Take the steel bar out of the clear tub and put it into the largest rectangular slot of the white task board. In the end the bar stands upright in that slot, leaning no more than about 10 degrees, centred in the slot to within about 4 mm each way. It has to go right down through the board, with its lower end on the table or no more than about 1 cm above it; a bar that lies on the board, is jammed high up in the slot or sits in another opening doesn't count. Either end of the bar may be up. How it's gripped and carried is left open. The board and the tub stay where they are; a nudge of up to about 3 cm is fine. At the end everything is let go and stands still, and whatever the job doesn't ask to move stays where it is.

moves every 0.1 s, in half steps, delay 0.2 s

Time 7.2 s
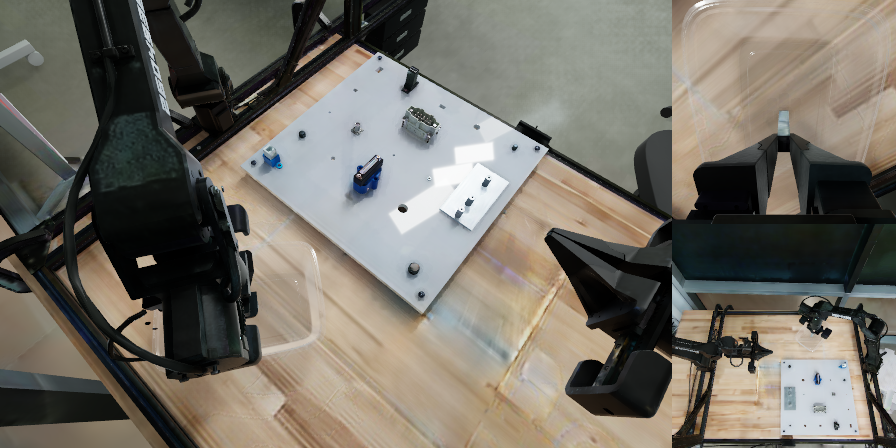C563 R467617287502600503520502402010

R529466570506492500491
R526474565508488499491
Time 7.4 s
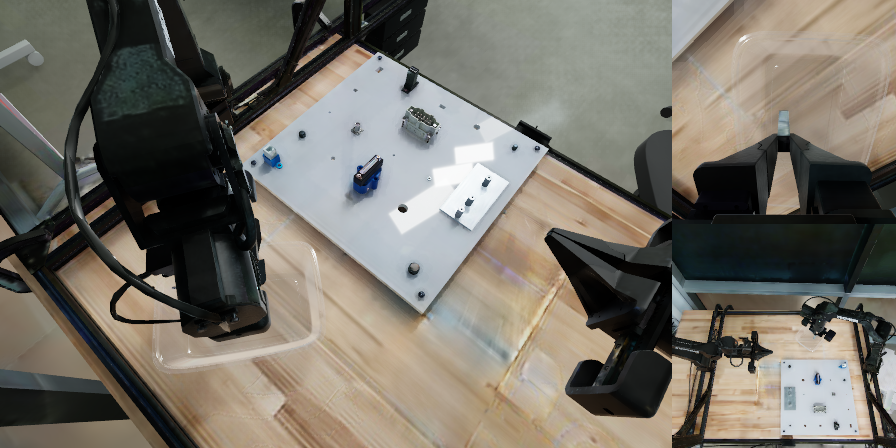C563 R471609294502600503520502402010

R517482541506492500491
R520488541504494498491
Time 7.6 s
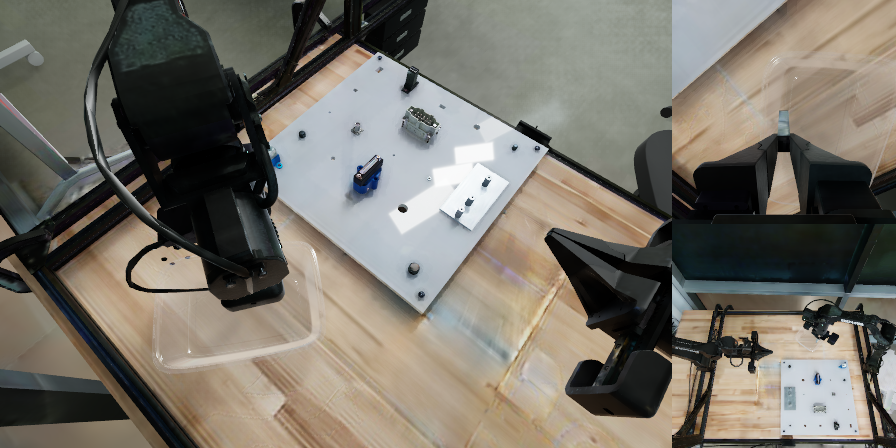C563 R473606301502600505524504403010

R522488557506492500491
R530486569506490500491
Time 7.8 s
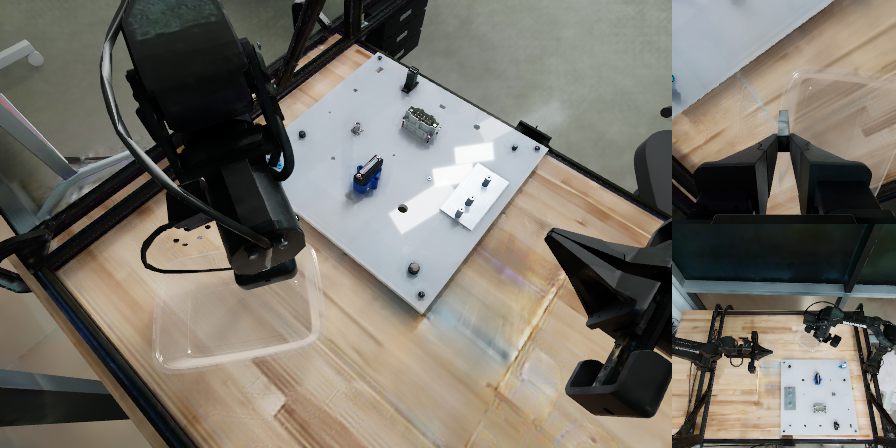C563 R475604305502600507526506404010

R519490546506494500491
R518494543504494498491
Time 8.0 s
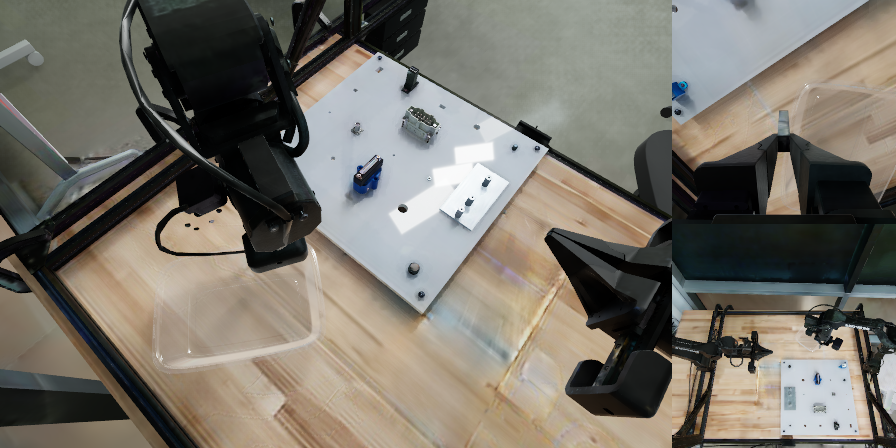C563 R478603311502600508530507405010

R522492554504492498491
R530492569506488500491
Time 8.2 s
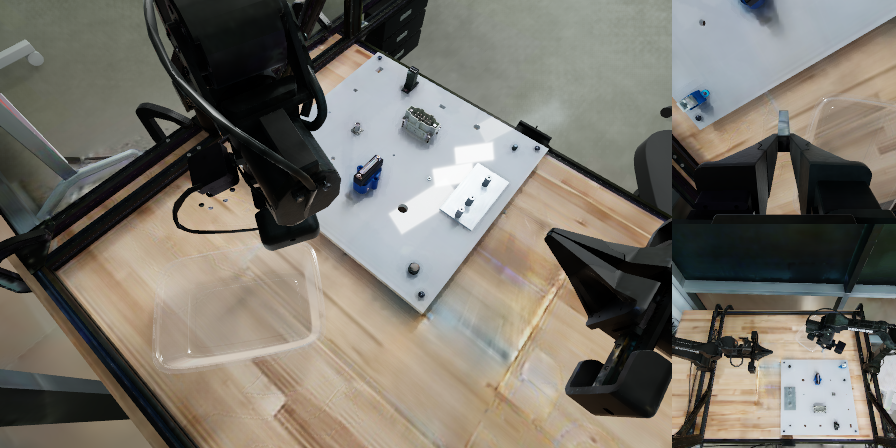C563 R480602316502599510531509405010

R520494544504494501491
R519498546506494500491
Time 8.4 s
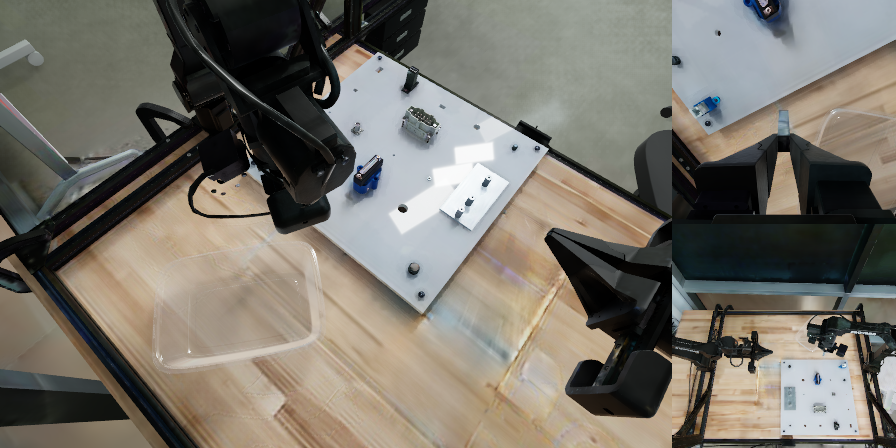C563 R483601322502599512535510407010

R524496558506492500491
R530496569506488500491
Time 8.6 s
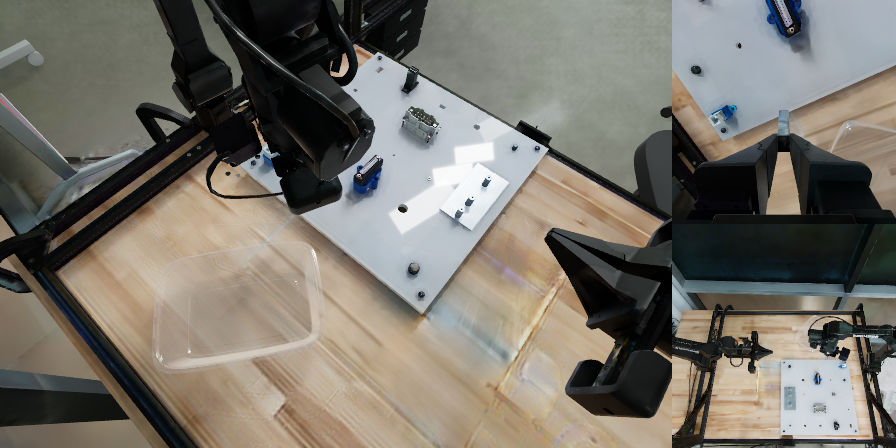C563 R485601326501599514537512408010

R520498544504494498491
R518500543504494498491
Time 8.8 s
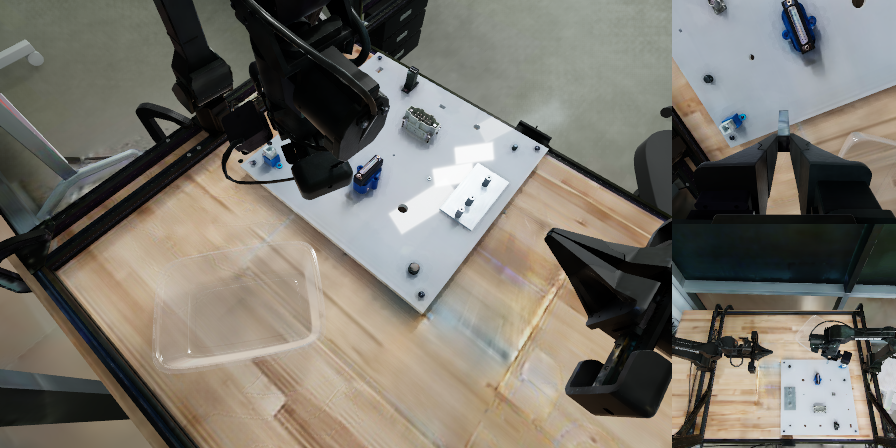C563 R488600332501599515540513409010

R524500558506492500491
R529500570506488500491
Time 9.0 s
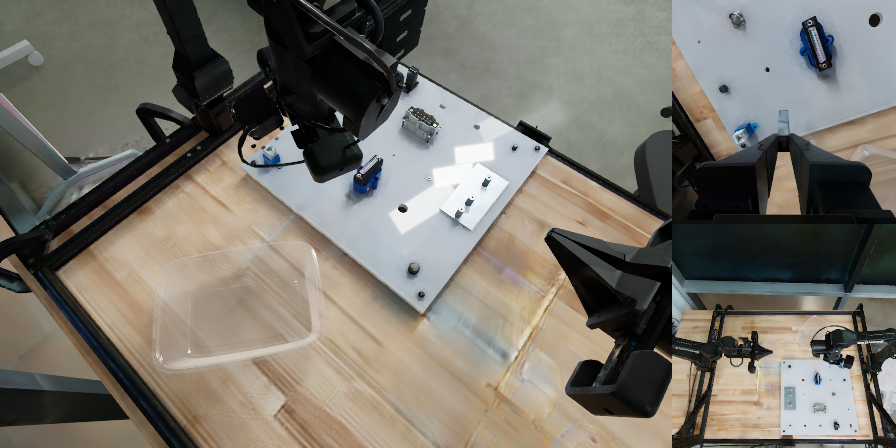C563 R489600337501599517542515411010

R520498544504494498491
R518500543504494498491
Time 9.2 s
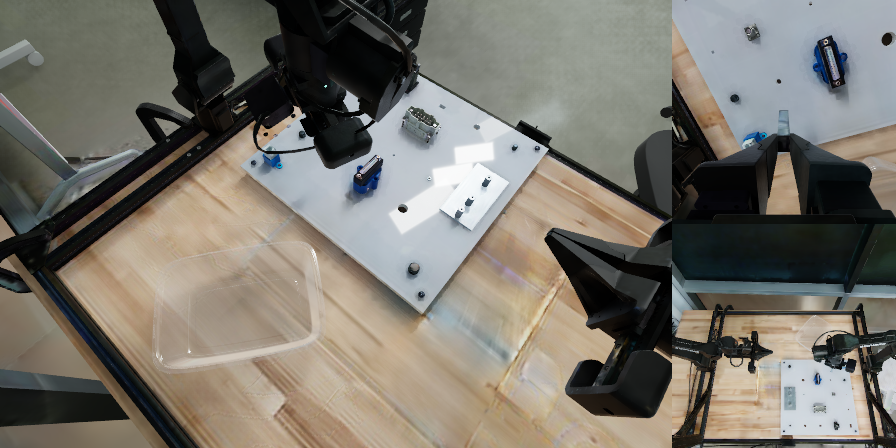C563 R492600343501598519545516412010

R524502555506492500491
R530504569507488501491
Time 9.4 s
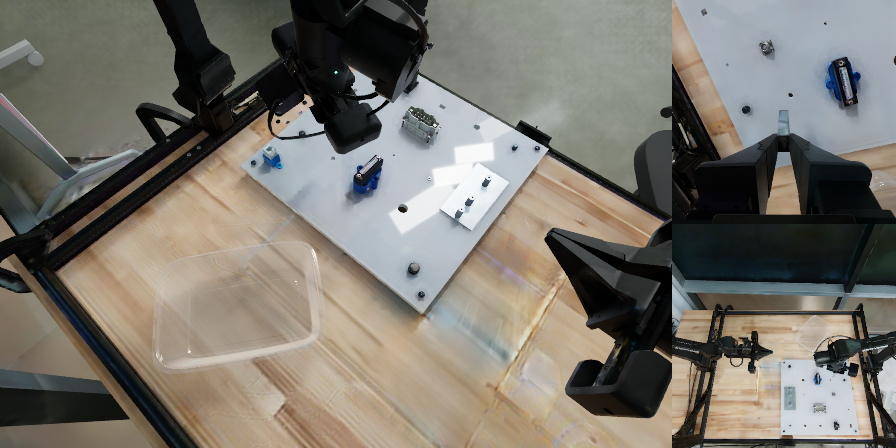C563 R494600348501598520548517414010

R520502544504494501491
R520504544504494498491
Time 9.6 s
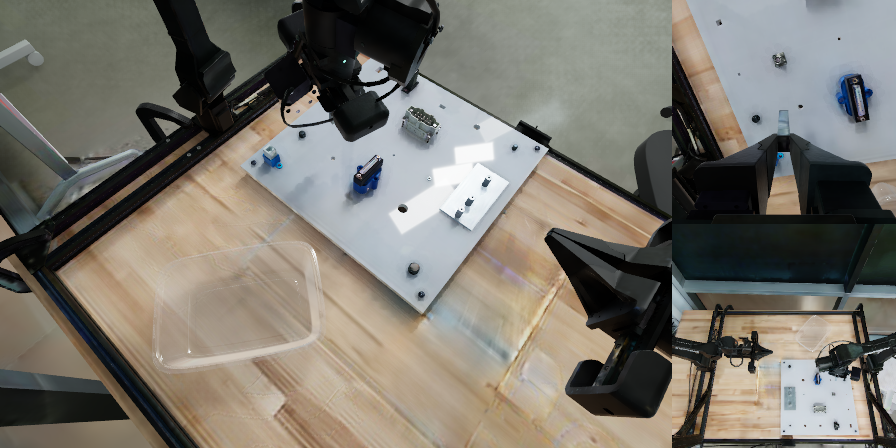C563 R496600354499598522550519416010

R524504555504492498491
R530506569506490500491
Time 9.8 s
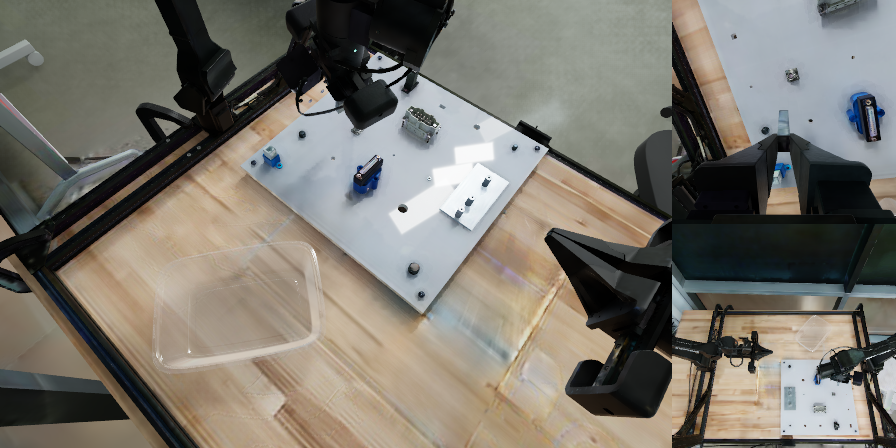C563 R498600359499597524552521417010

R520504544506494500491
R521506543504494498491
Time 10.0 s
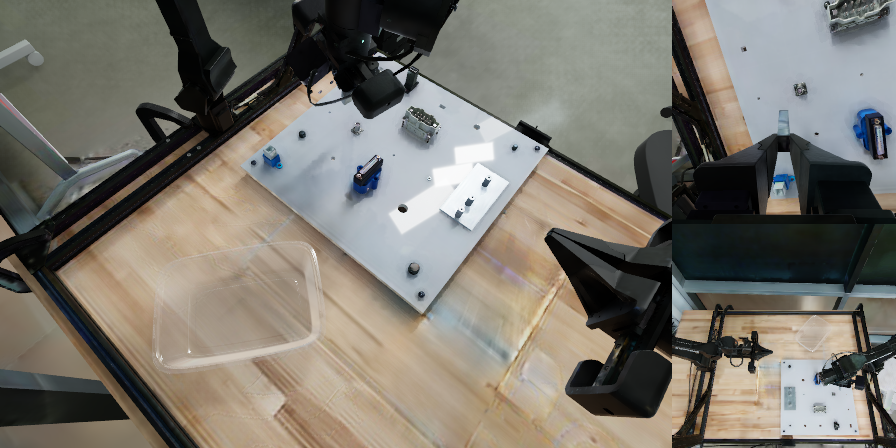C563 R501601365498597525555522420010

R526508555504492498491
R530510569506488500491
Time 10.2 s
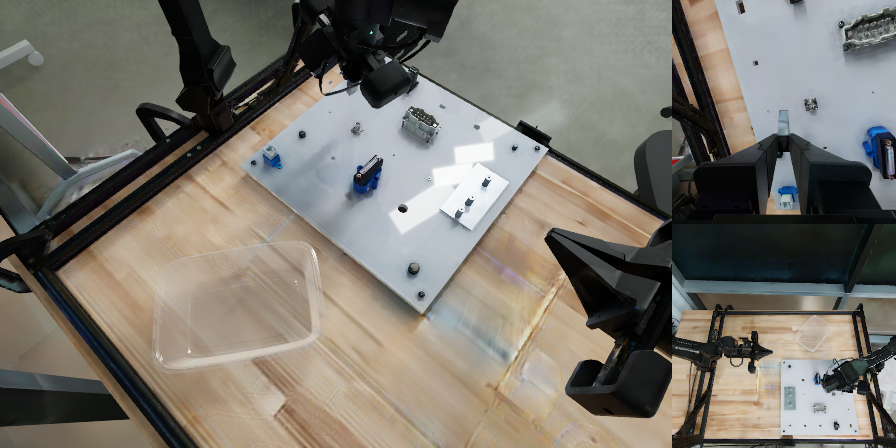C563 R503601369498596527557523421010

R520506544506492500491
R520508544506494500491
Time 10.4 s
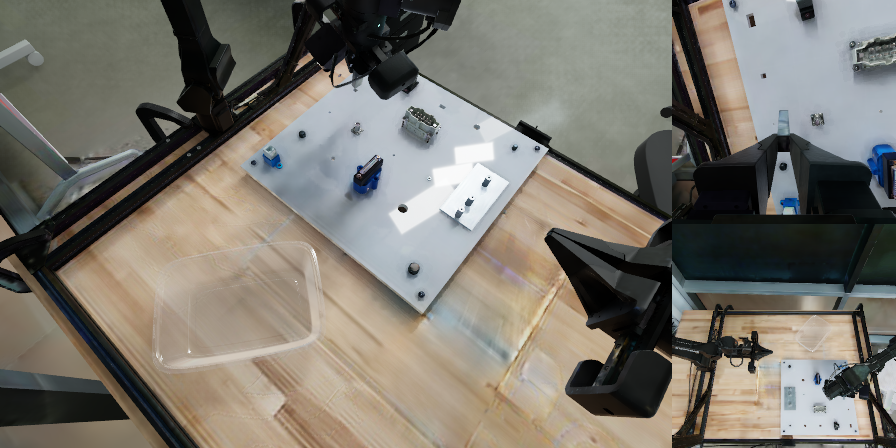C563 R506602375497596528560524423010

R525512556506492500491
R530514569507490498491
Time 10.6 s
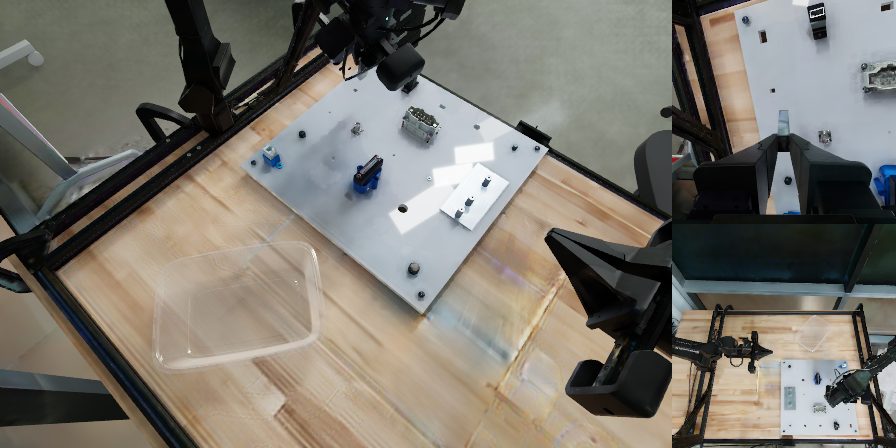C563 R508603380496595530562526426010

R521508543504494498491
R518514537504494498491
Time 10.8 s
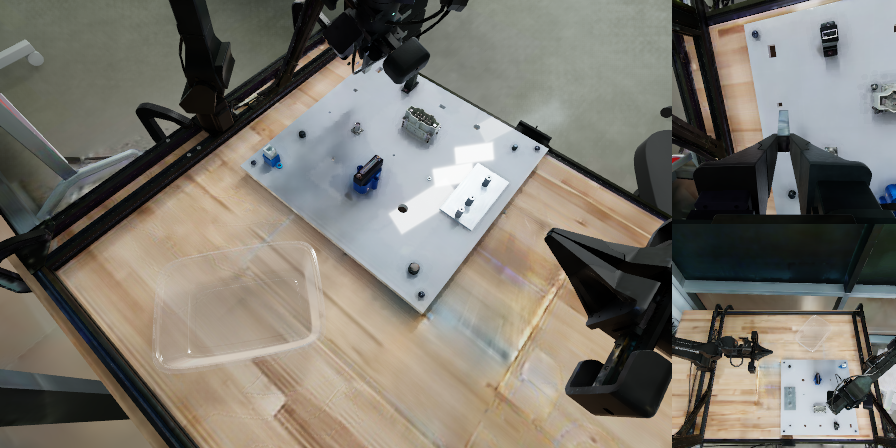C563 R510604386495595531564527428010

R521518543504492498491
R519518546504492501491
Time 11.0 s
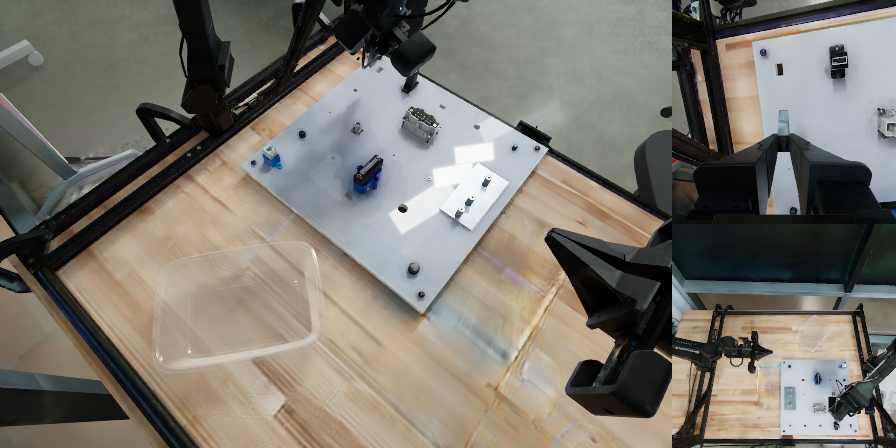C563 R512605390495594533566527430010

R517514536506494500491
R510508522
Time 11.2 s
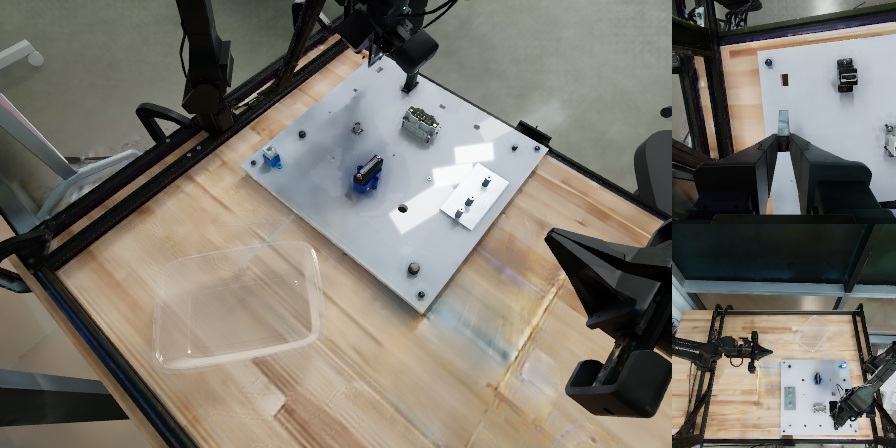C563 R514607395495594534568528432010

R505512515503496500491
R506514511503494500491
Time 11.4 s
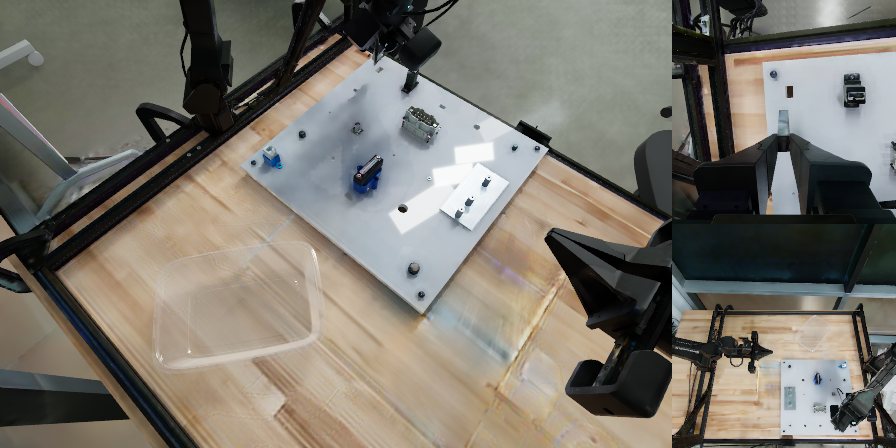C563 R515609398494593535569529434010

R506514511503494500491
R505512510
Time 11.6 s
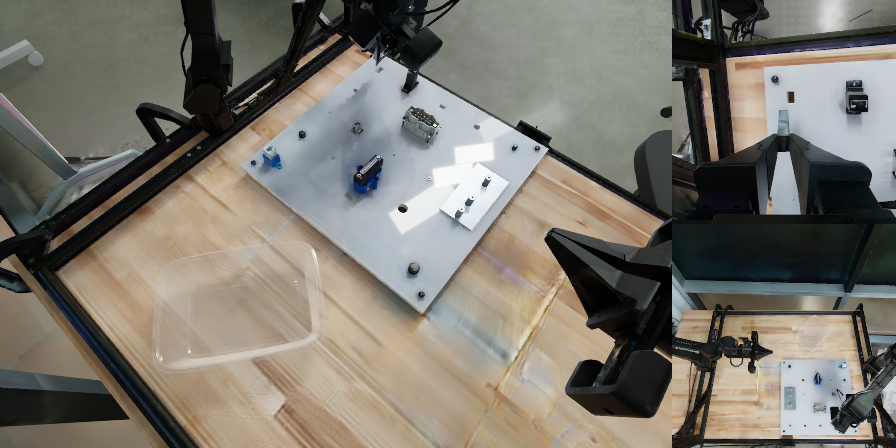C563 R516610399493593536570530435010

R505510507501498498491
R505510507503496500491
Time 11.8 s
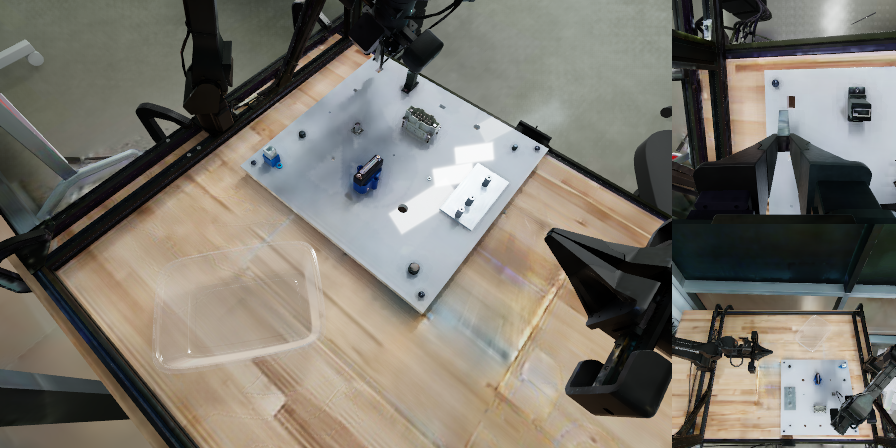C563 R517611400493593537571531437010

R503510508
R505510507503496500491
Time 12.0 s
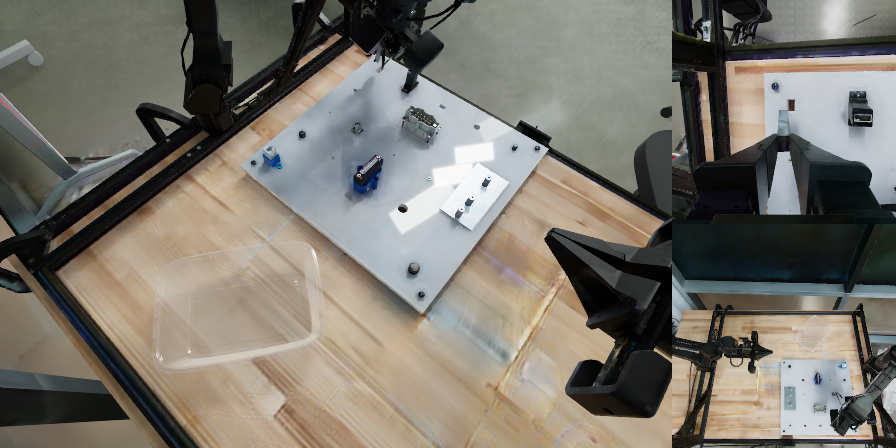C563 R517612401493593537572531438010

R502508504
hold
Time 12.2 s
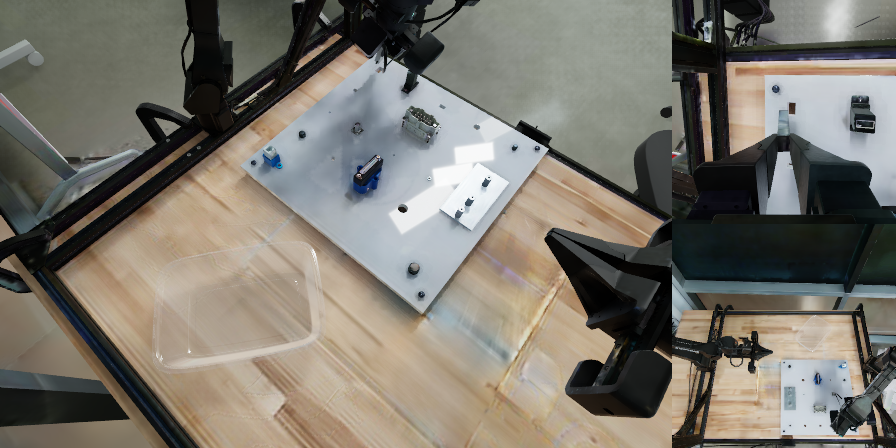C563 R517613402492592538573531439010

hold
hold
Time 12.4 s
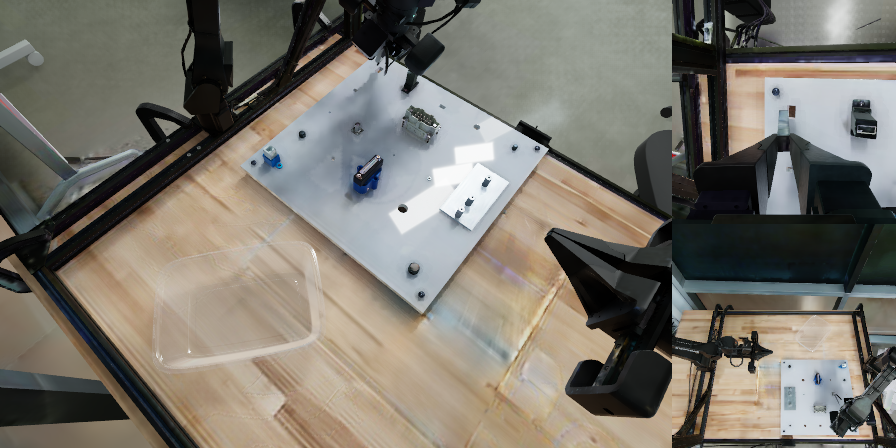C563 R518614402492592539573532440010

hold
R505510504
R509522508
R508526509
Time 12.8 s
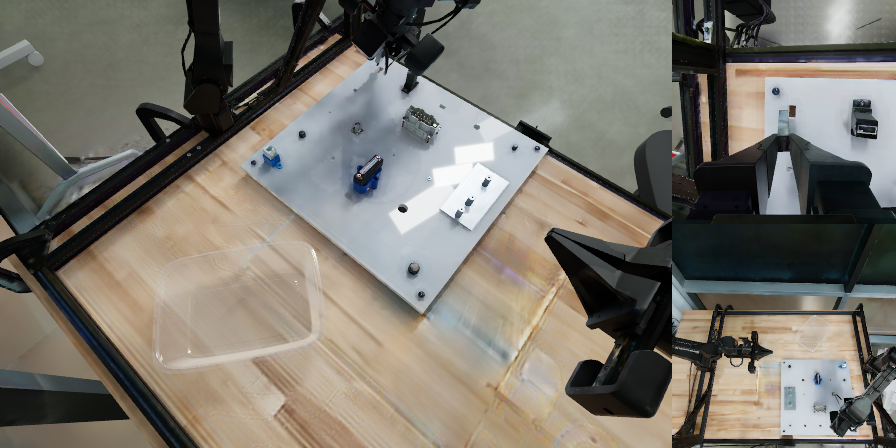C563 R518614402492592538573532440010

R502522507
R502514501
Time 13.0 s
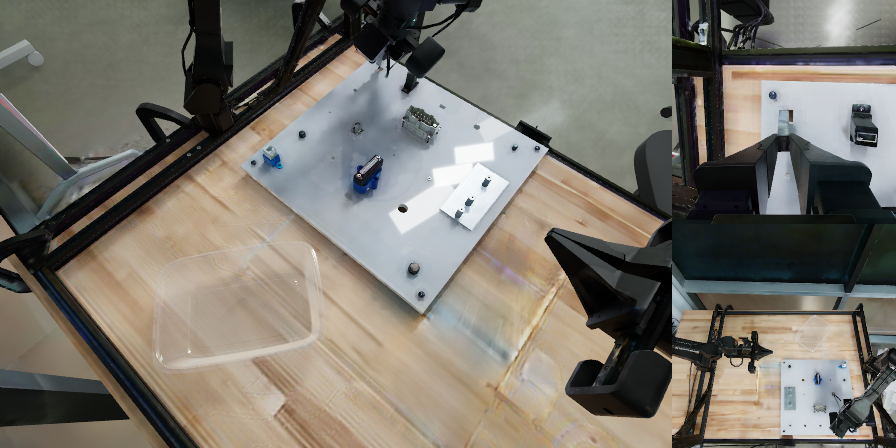C563 R519616403492592538573532440010

R501510498
R500510494
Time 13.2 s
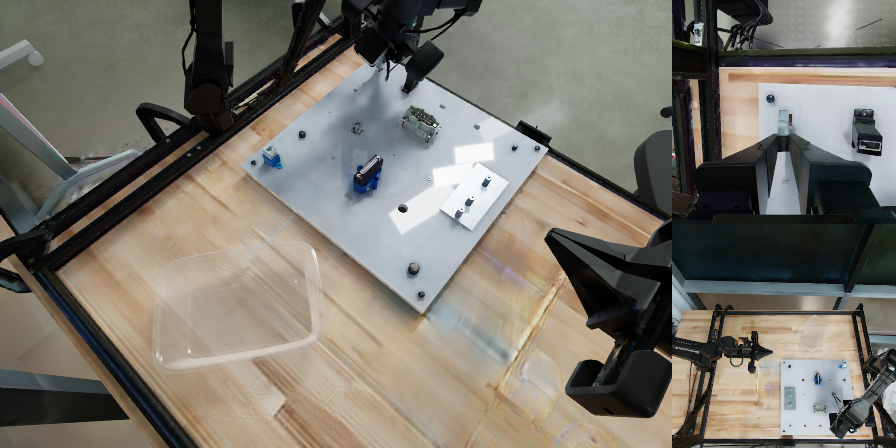C563 R519618403492592538573532440010

R498510493
R501508490
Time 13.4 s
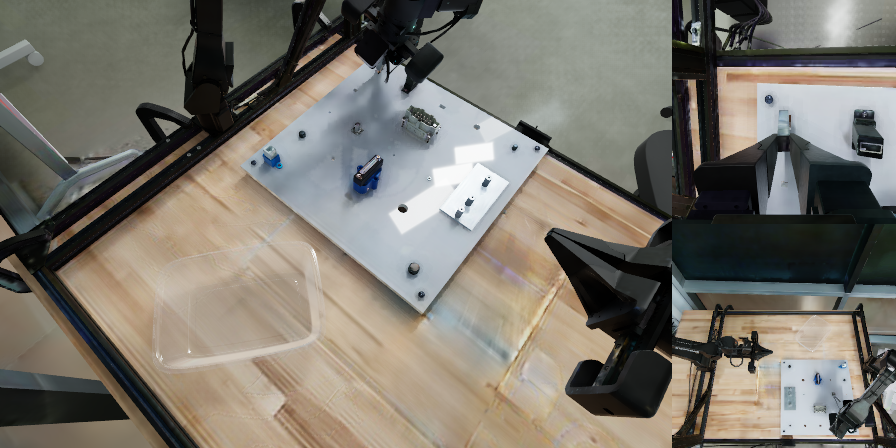C563 R519619403492592539573532440010

R501506487
R499506492494502500491
